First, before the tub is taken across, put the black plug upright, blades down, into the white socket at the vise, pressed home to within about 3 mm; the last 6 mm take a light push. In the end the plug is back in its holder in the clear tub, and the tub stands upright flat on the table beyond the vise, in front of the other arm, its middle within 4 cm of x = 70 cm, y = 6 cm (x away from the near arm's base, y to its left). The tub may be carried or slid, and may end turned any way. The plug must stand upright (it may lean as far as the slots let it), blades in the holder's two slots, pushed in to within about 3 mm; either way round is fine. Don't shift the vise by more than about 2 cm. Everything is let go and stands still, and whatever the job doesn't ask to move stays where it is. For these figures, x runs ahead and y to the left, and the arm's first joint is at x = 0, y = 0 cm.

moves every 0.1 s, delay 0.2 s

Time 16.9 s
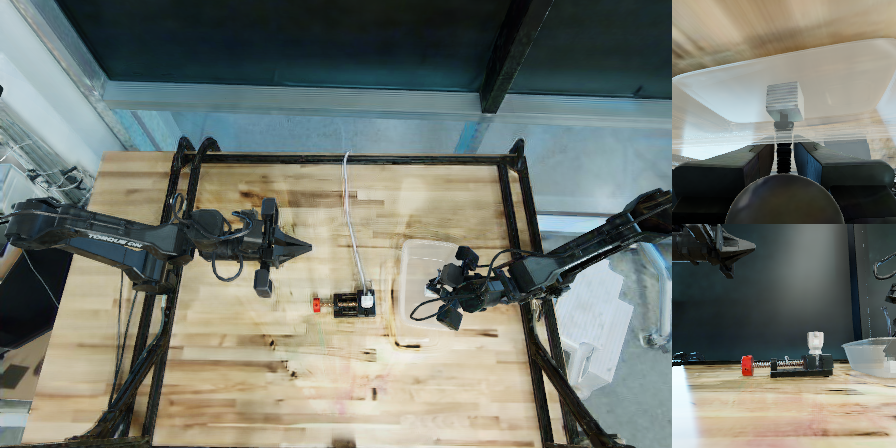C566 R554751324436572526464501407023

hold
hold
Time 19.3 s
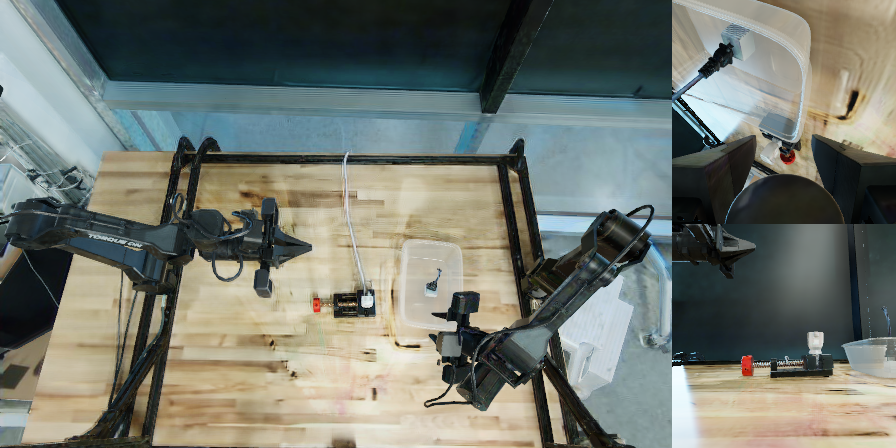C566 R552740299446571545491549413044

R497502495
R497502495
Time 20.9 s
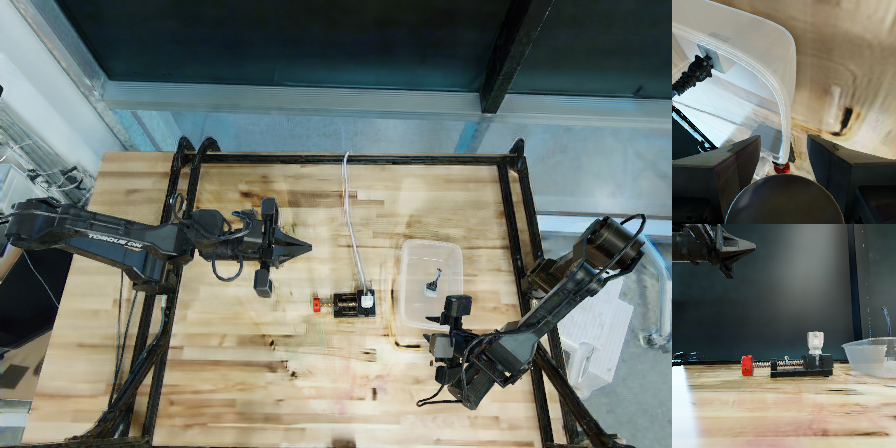C566 R550747300446571545490548413037

R500506503500500499493
R501506503
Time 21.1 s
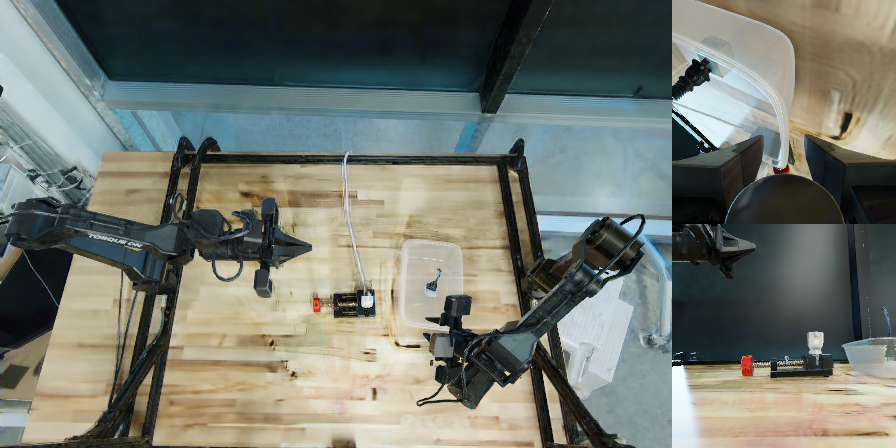C566 R550749300446571545490548413029

R501506503
R501503501500500500473
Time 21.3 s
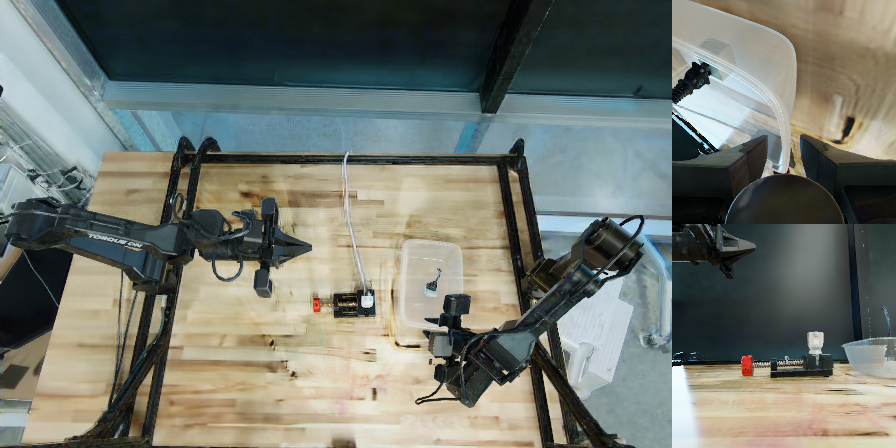C566 R550750301446571546490548413026

R500501500500500500473
R500500500500500500486
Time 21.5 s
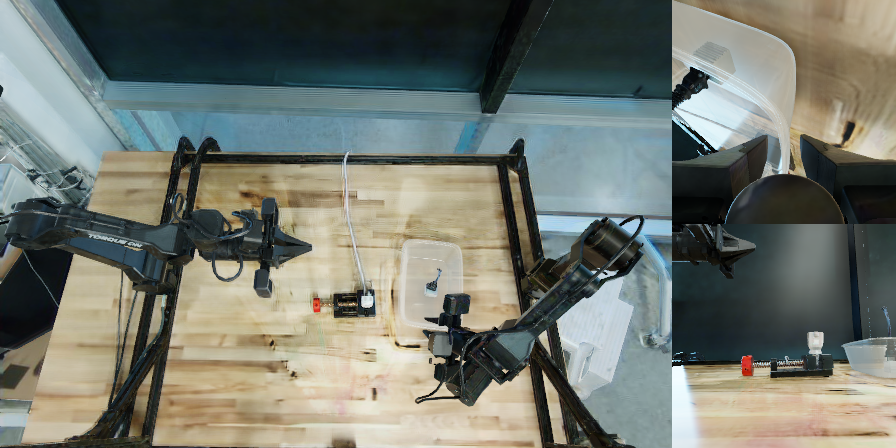C566 R550750301446571545490548413020

hold
hold
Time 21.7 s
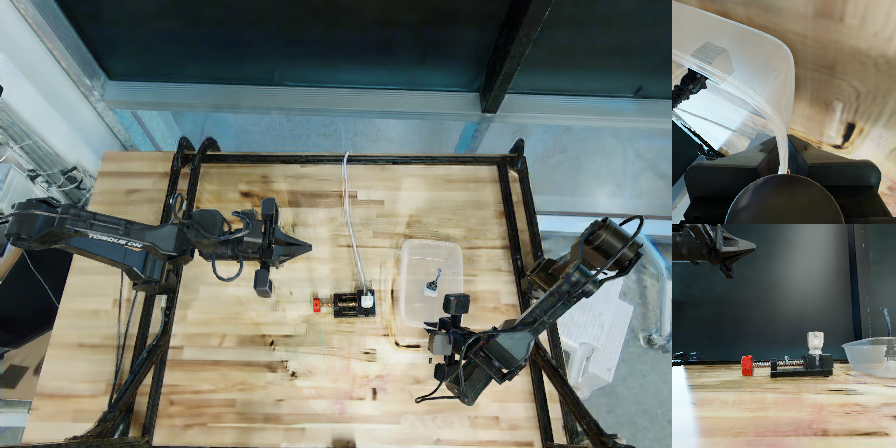C566 R550751301446571545490548413004

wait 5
R500492500
R499485500
R494473500
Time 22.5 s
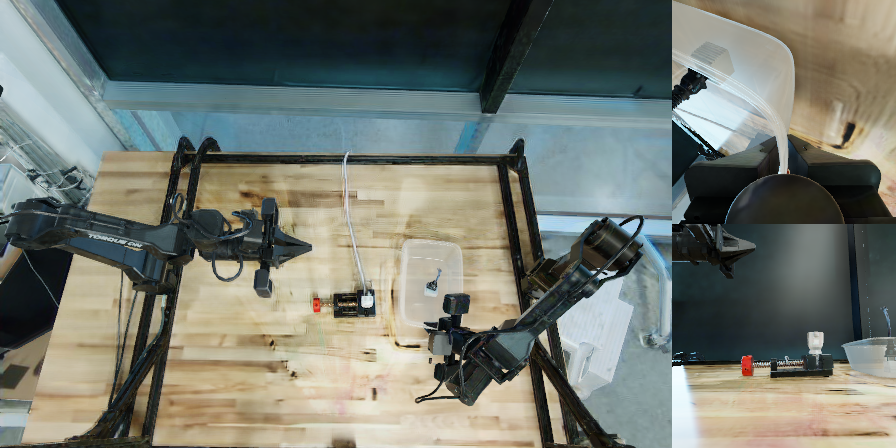C566 R550750301446571545490548413004

R491465501
R489460501
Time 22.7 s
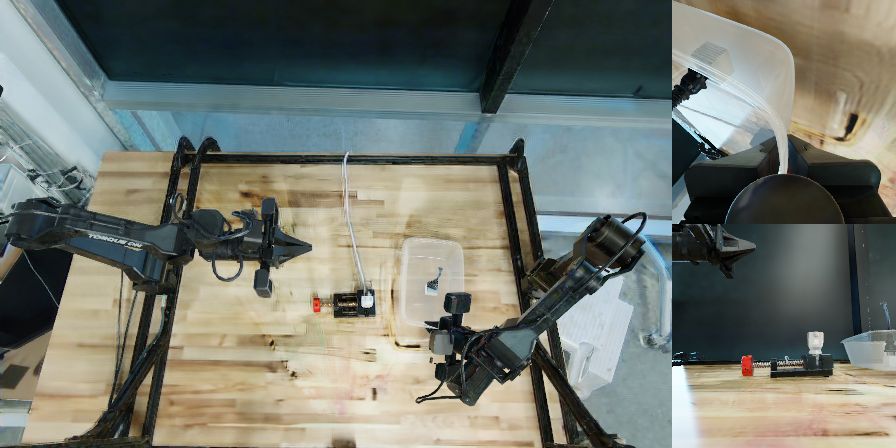C566 R550747301446571545490548413004

R489458501
R491467500
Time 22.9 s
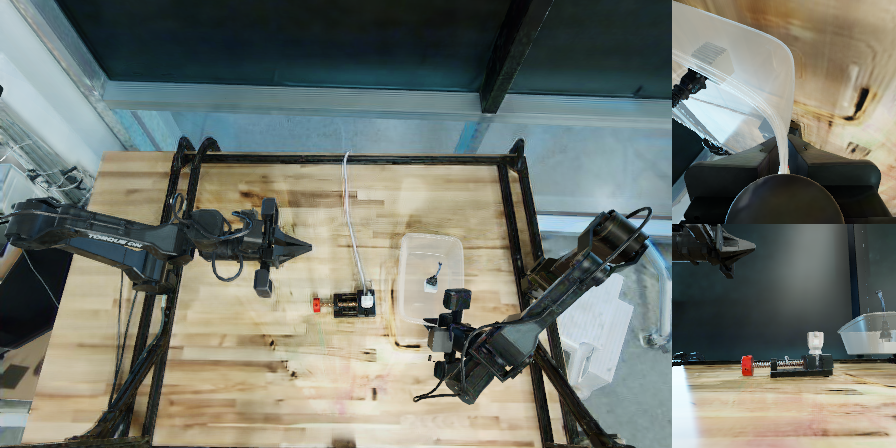C566 R548739301446571545490548413004

R493477500
R497489500
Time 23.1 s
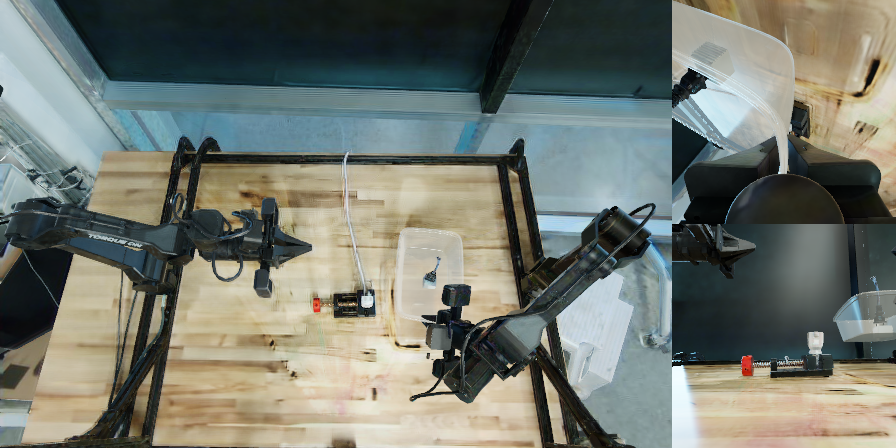C566 R546732301446571545490548413004

R499496500
hold
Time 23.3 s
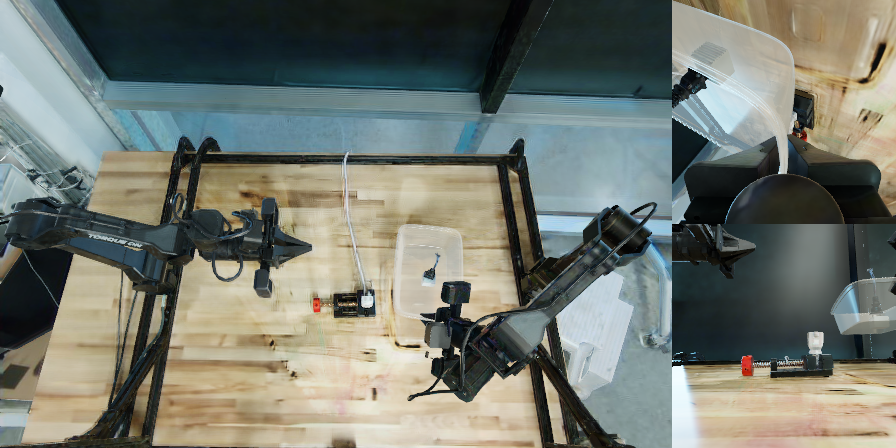C566 R544728301446571545490548413004

hold
hold
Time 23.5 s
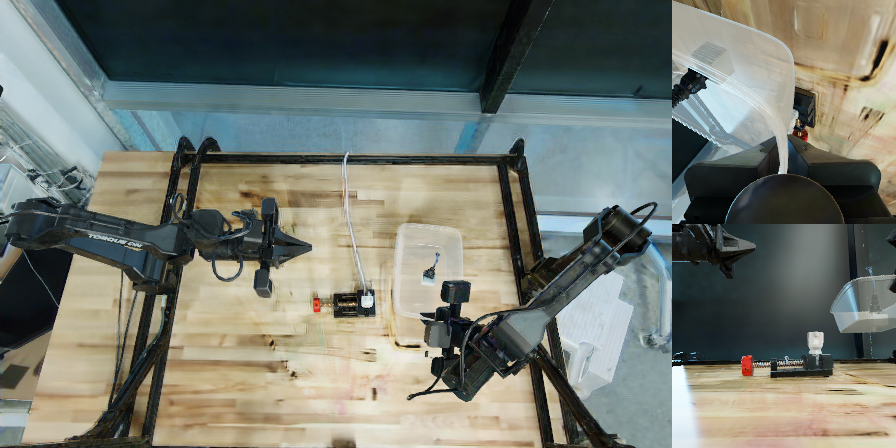C566 R544728301446571545490548413004

R491499498500497501496
R483499496500494501496
R472498494500491500496
R465498492501489500496
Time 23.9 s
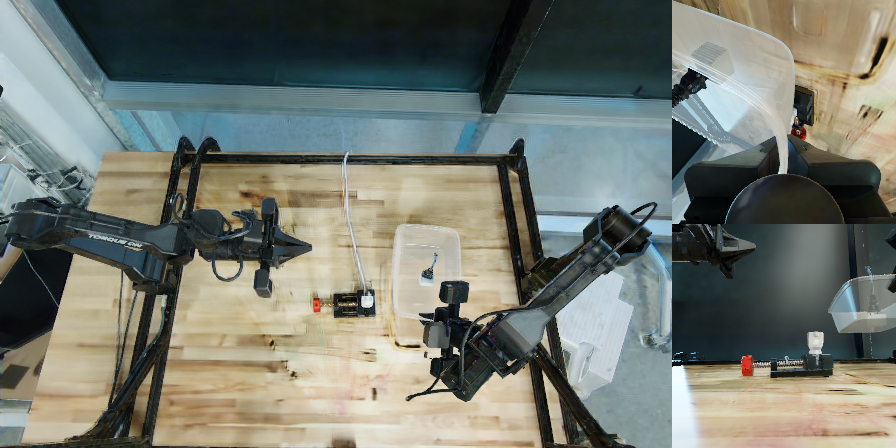C566 R542727301445571544492548413004

R474499494501492500496
R474499494500492501496
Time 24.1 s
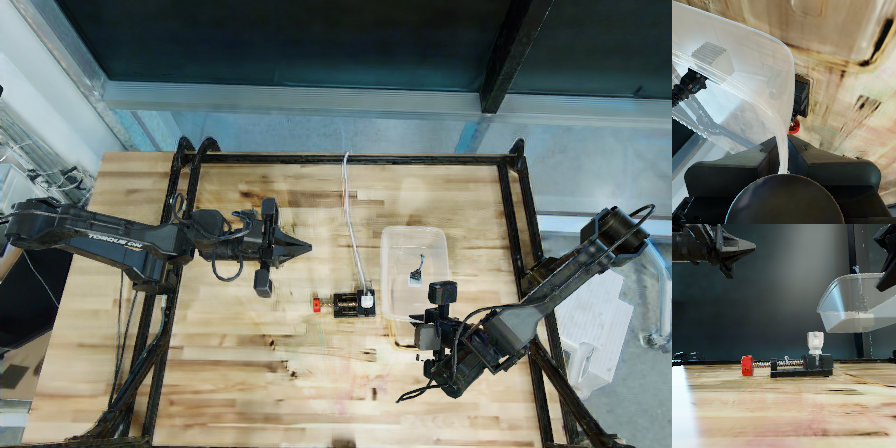C566 R537727300442571540498548412004

R468498493500490501496
R462498493500488500496
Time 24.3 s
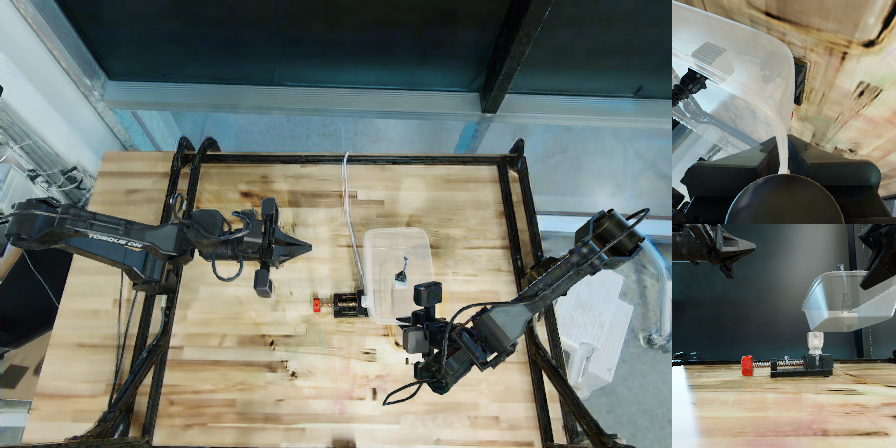C566 R531728298440571537504549413004

R477498495500492500496
R477499495500493501496
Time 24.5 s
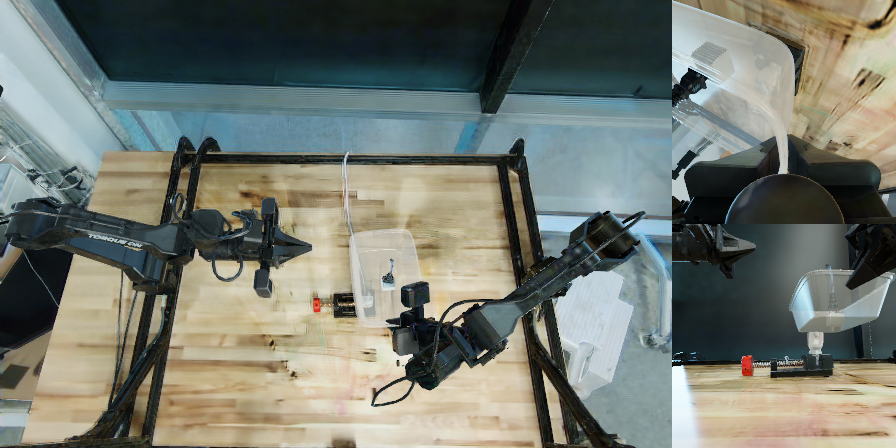C566 R524728297437571532510549413004

R470498493500491501496
R462498492501488500496
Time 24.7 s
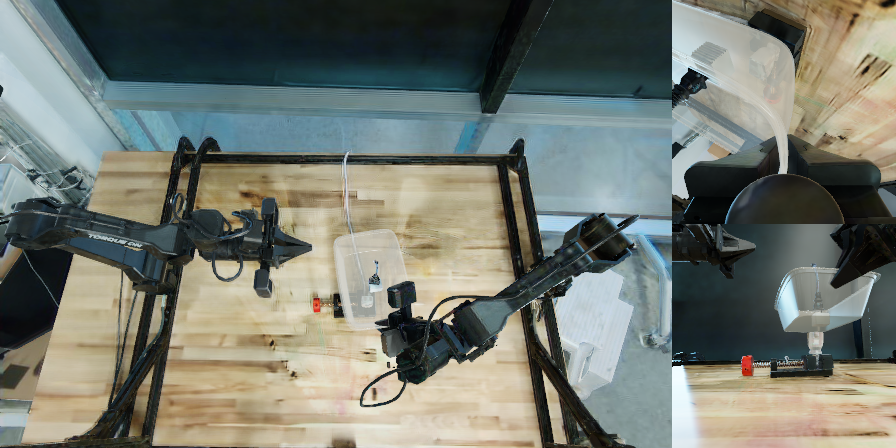C566 R520728296436571529515548414004

R476498495501492500496
R476501496500492500496
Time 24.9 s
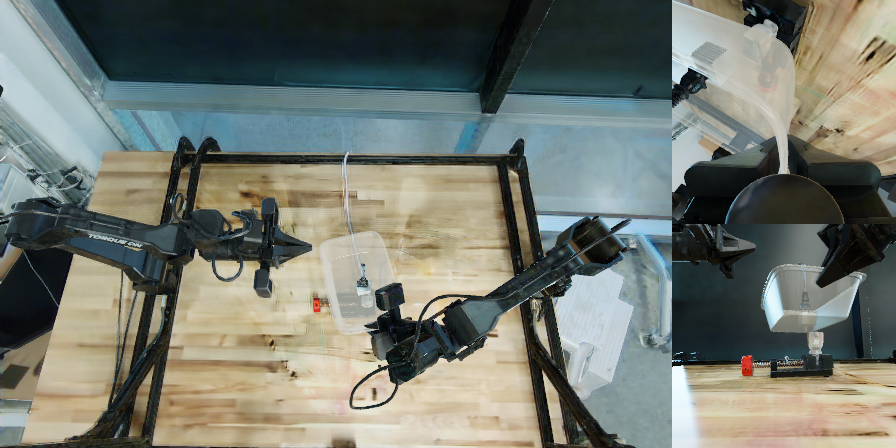C566 R513728295434571524521548415004

R469502495500490501496
R462504495500488501496
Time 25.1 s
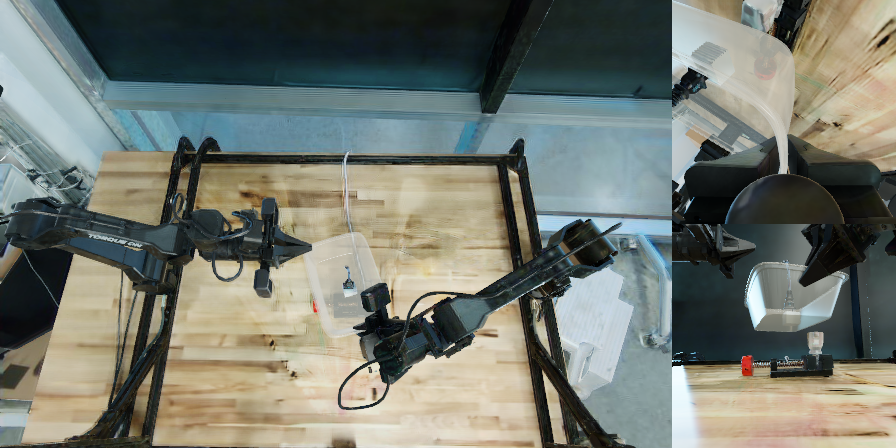C566 R509728294433571521526549417004

R476502497501492501496
R477504499500493500496
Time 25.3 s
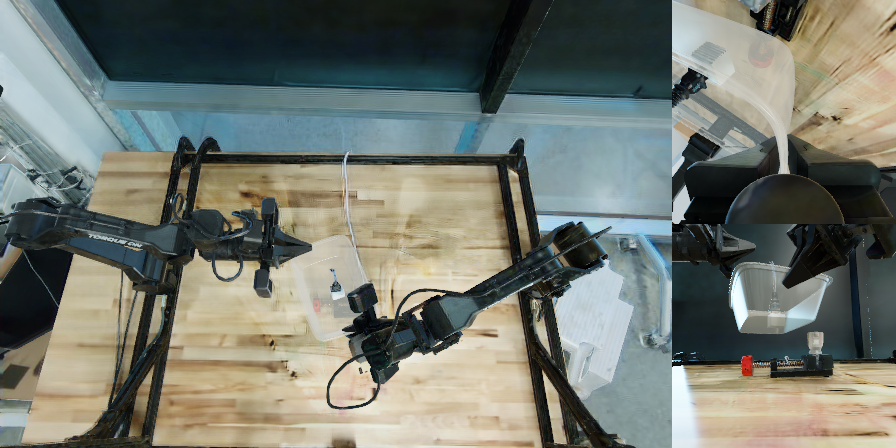C566 R502729293431571515532548419004

R470507499500491500496
R463509500500488500496
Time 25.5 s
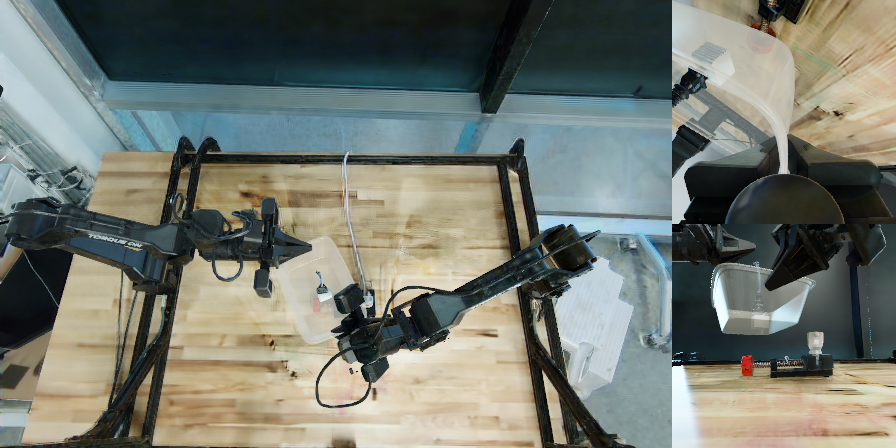C566 R497730292430571512536549421004

R476505499501492501496
R476506500500494501496
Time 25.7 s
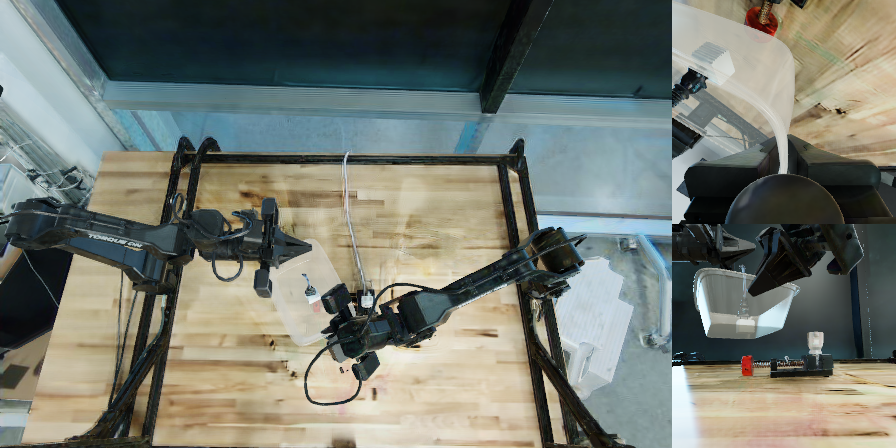C566 R491732292430571506542548423004

R471509499500492500496
R464511500500491500496
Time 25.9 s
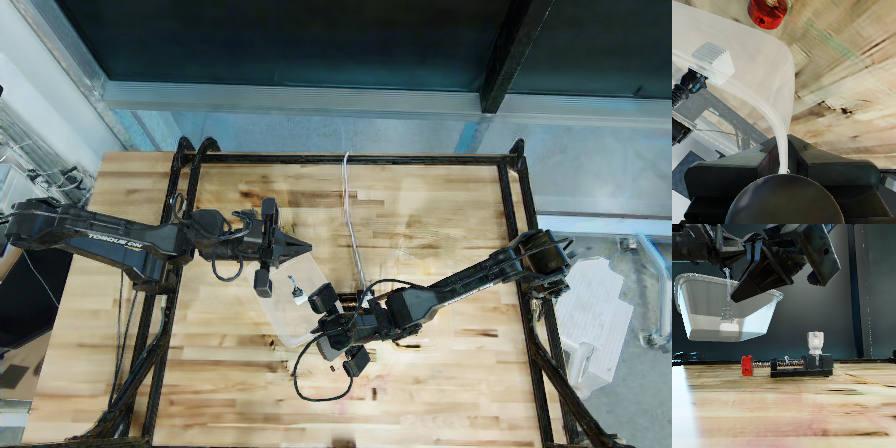C566 R486734292430571503546549426004

R477507501501494501496
R478508501501497501496
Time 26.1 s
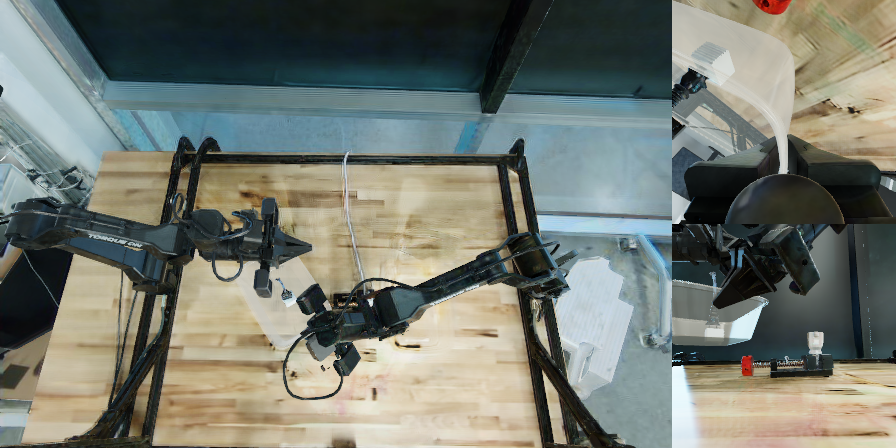C566 R480736292430571499550548428004

R473512501500498500496
R470512501500497500496
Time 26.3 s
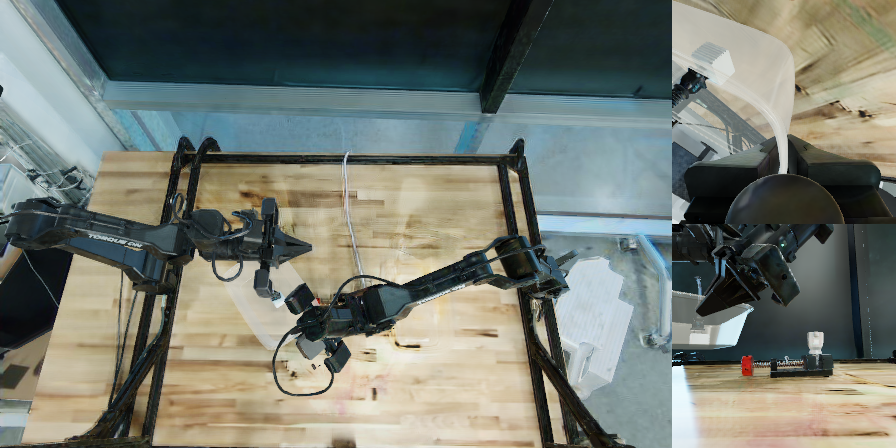C566 R475738293430571497553549430004

R476511501
R481510501
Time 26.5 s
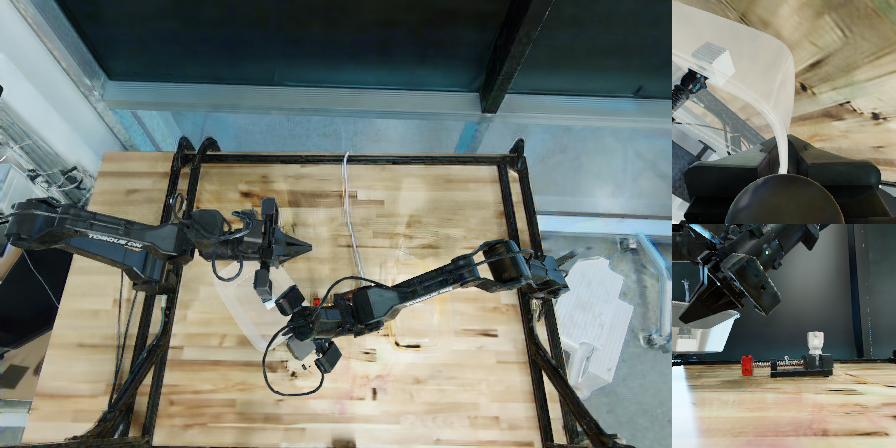C566 R470741293430571495554548431004

R485508500500498501496
R491505500
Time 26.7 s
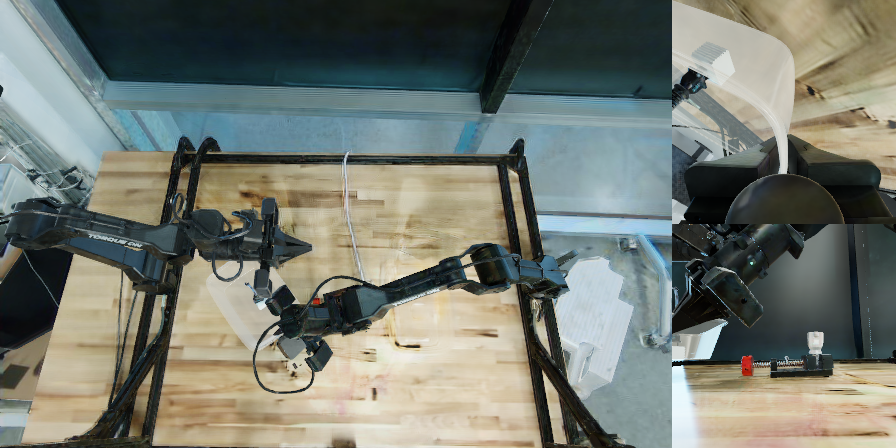C566 R465743293430571494555548432004

R494505500
R495506500
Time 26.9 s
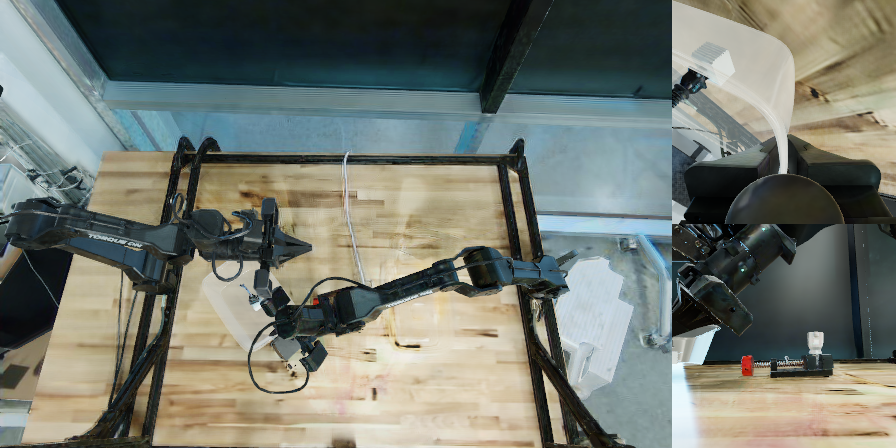C566 R463745293430571494556548432004

R495506500
R496504500
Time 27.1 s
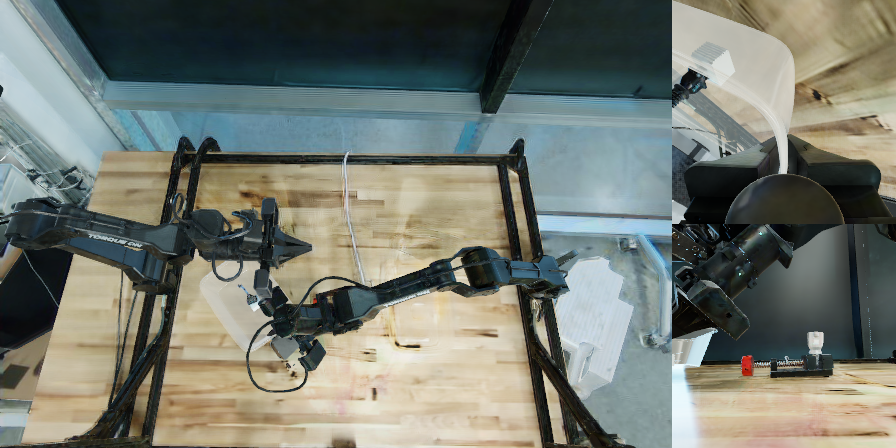C566 R462747293430571493556549433004

R498503500
R498504500
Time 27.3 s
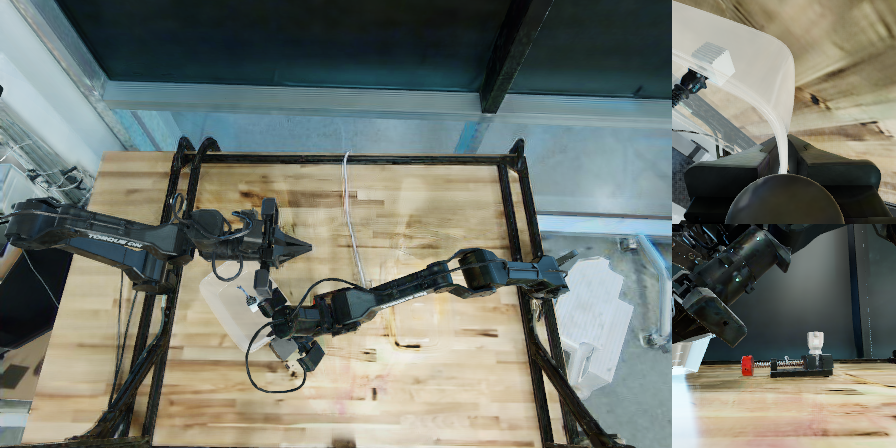C566 R461748293430571493556548433004

R498506500
R498506500
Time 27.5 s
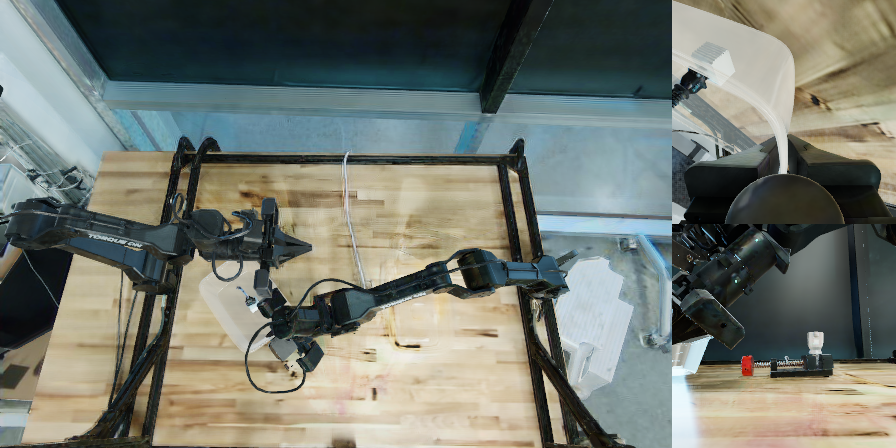C566 R461749293430571493556549433004

R498503500
hold
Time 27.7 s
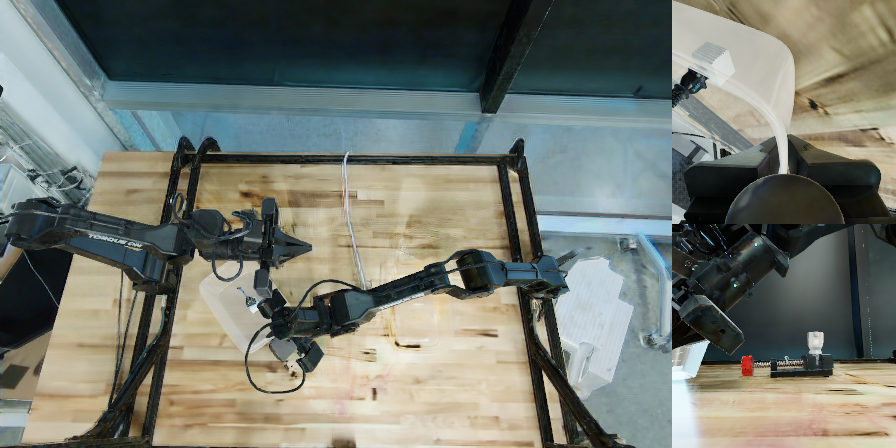C566 R461750293430571493556549433004

hold
hold
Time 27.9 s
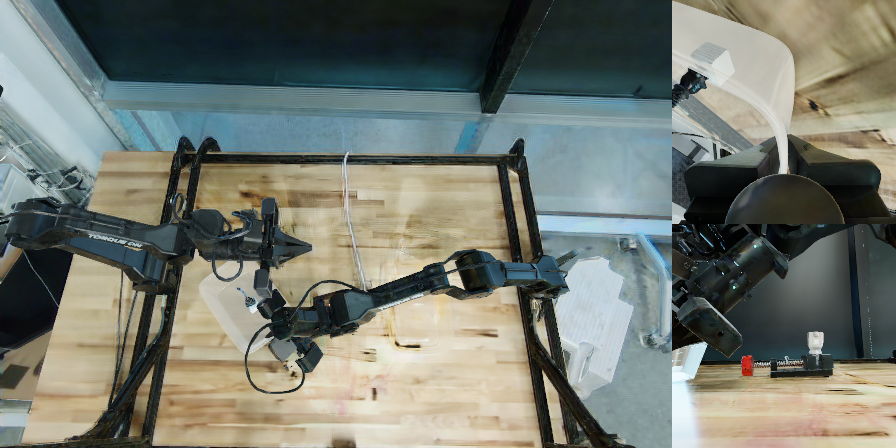C566 R460751293430571493556549433004

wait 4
R500499501500500500532
R500499501500500500532
R501500500500500500524
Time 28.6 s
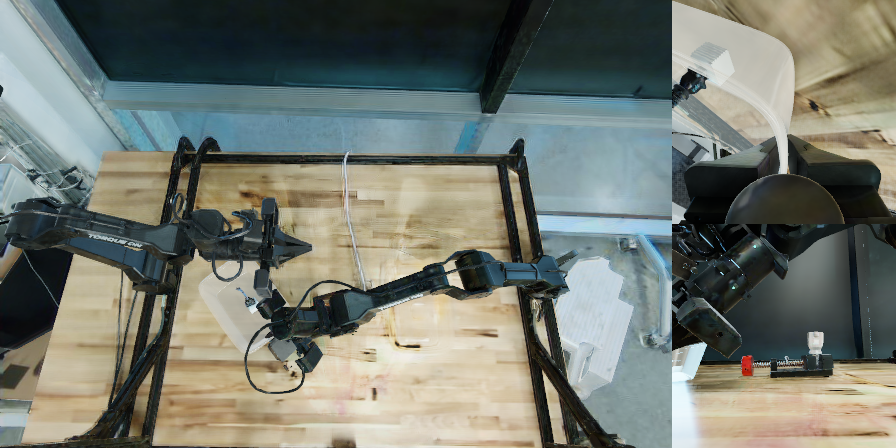C566 R460751293430571493556549433008

R500500500500500500505
hold
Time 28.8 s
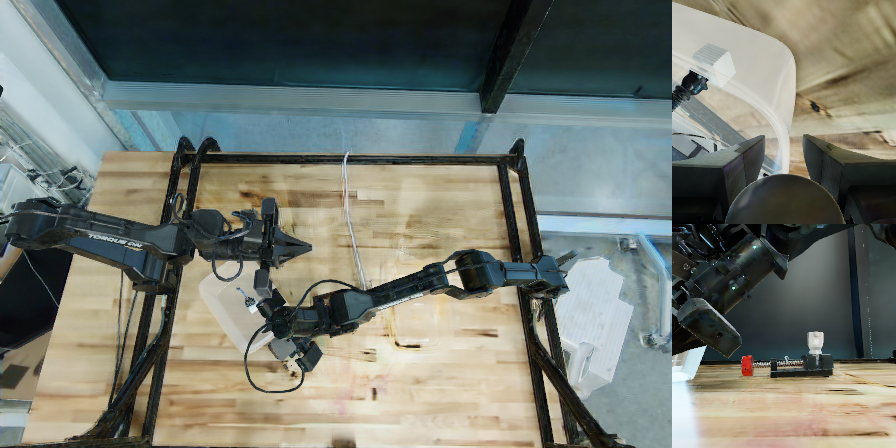C566 R460751293430571493555549433032

hold
hold
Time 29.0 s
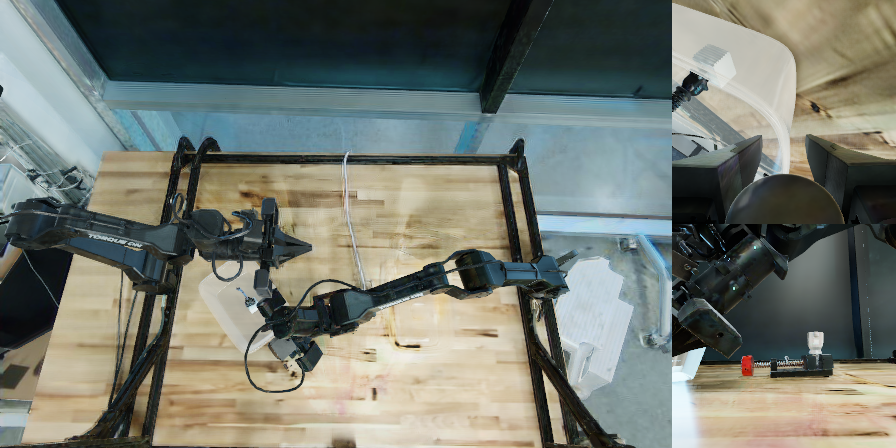C566 R460751293430571493555549432035

R504490496
R507480492
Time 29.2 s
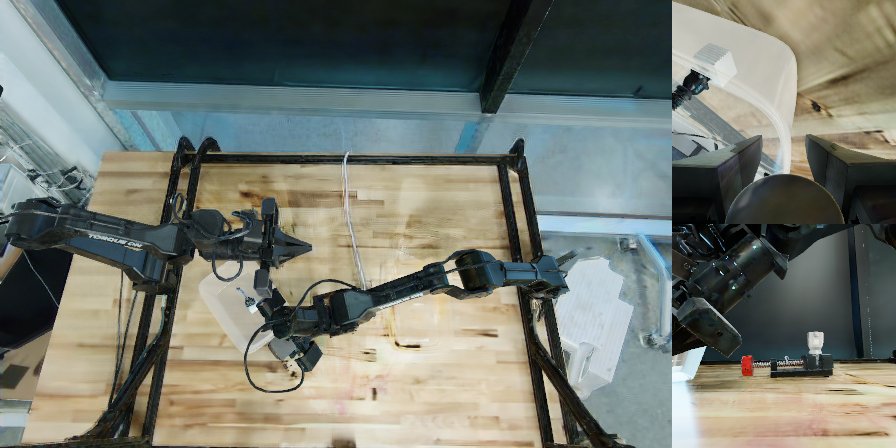C566 R460750293430571493555549432035

R515474489
R521473490
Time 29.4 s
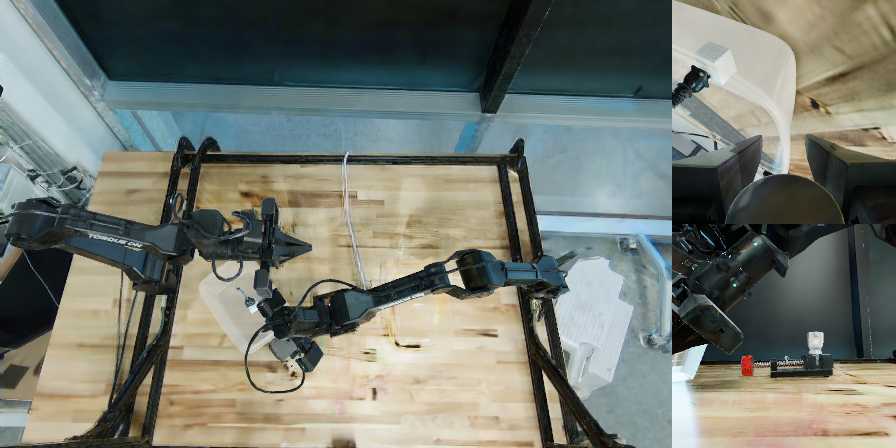C566 R461748292430571493556549433035

R519484495
R512493497
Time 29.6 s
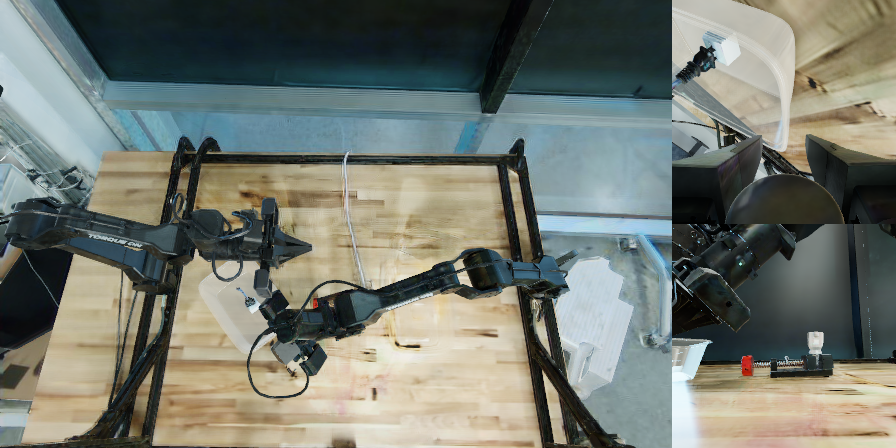C566 R464743290430571493556549433035

R507499499
R506498499
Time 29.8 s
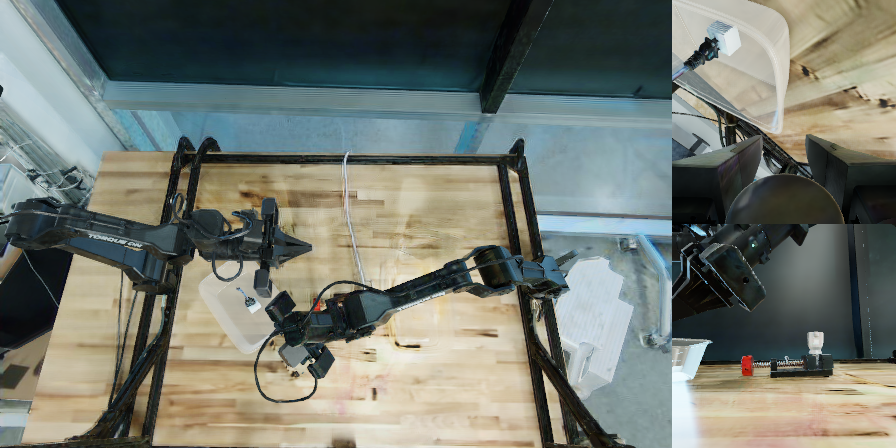C566 R467739289430571493556549433035

R506497499
R506498499
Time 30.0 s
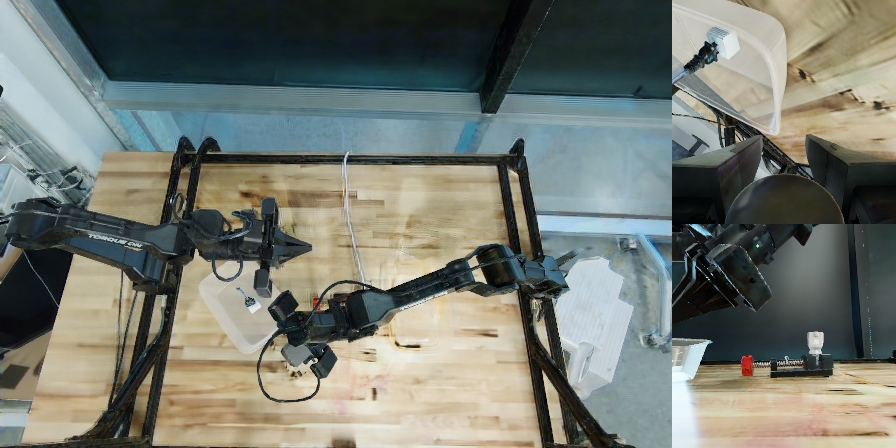C566 R469739289430571493556549433035

R506498499
R503497500
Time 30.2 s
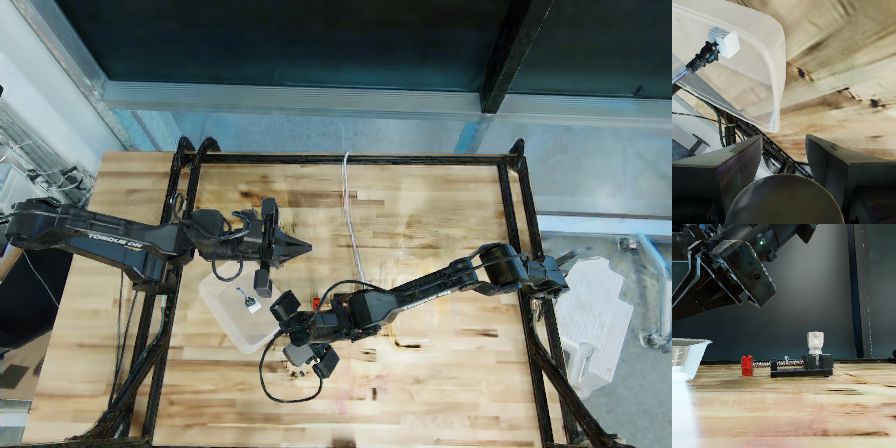C566 R470738289430571493556549433035

hold
hold
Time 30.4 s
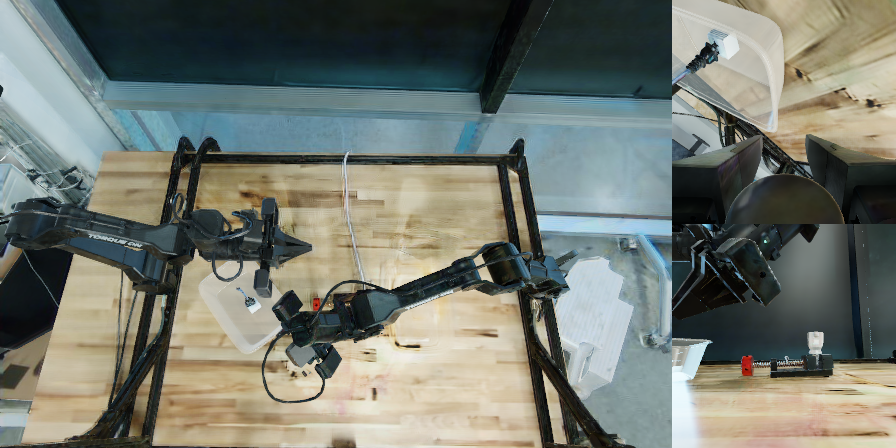C566 R471738289430571493556549433035

hold
hold
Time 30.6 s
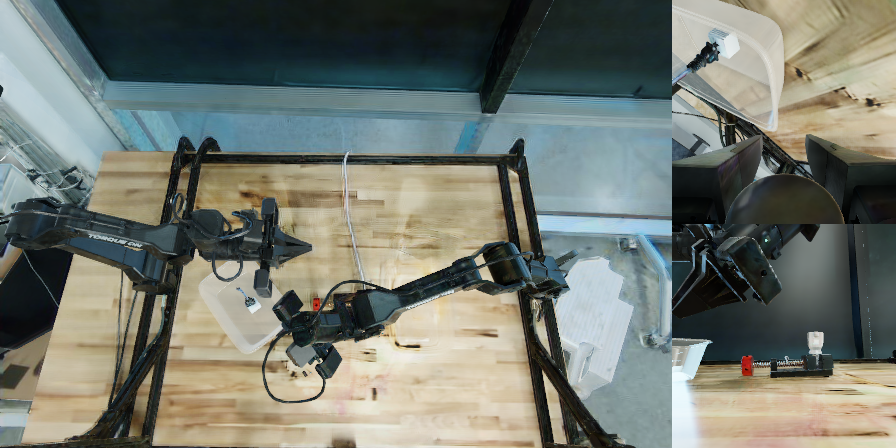C566 R471738289430571493556549433035

hold
hold
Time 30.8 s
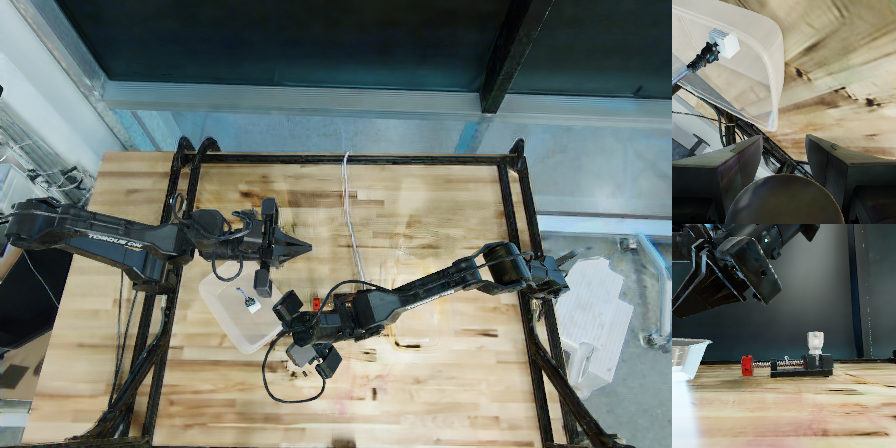C566 R471738289430571493556549433035

hold
hold
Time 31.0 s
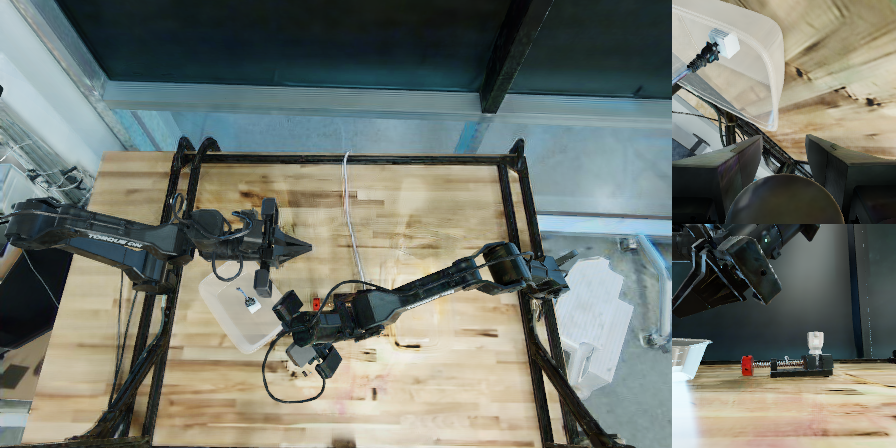C566 R471738289430571493556549433035

hold
hold
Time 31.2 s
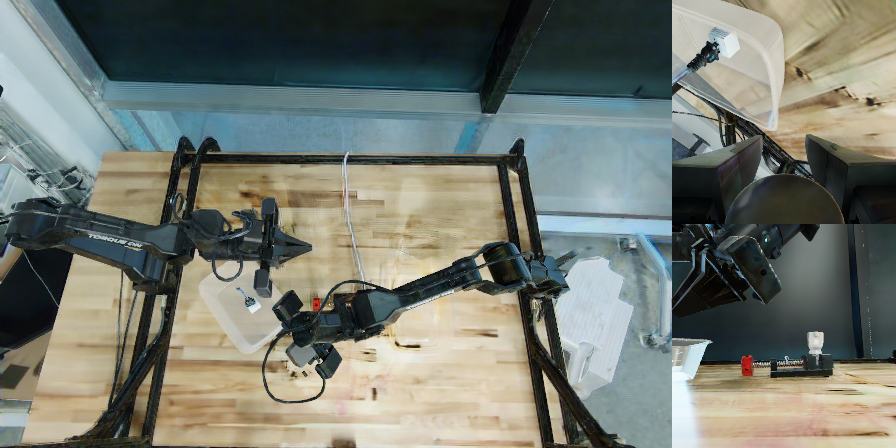C566 R471738289430571493556549433035

hold
hold
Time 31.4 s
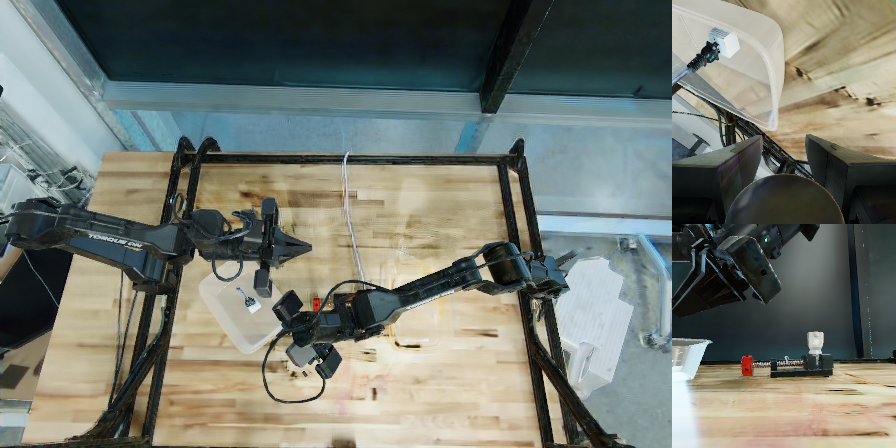C566 R471738289430571493556549433035

hold
hold
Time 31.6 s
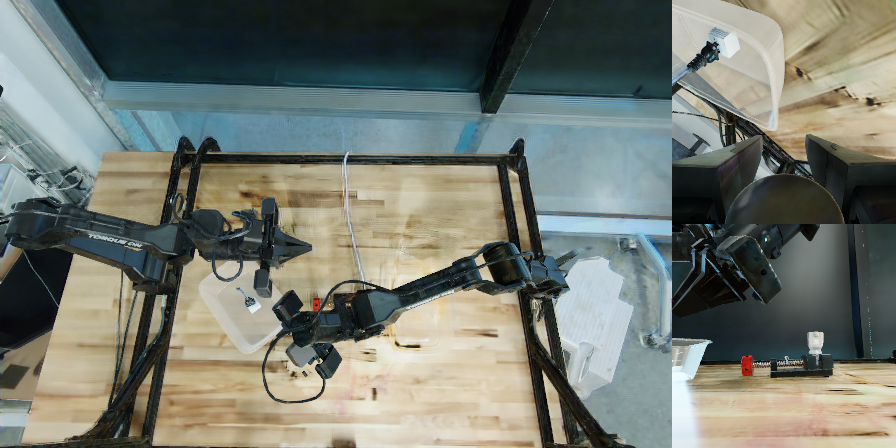C566 R471738289430571493556549433035

done
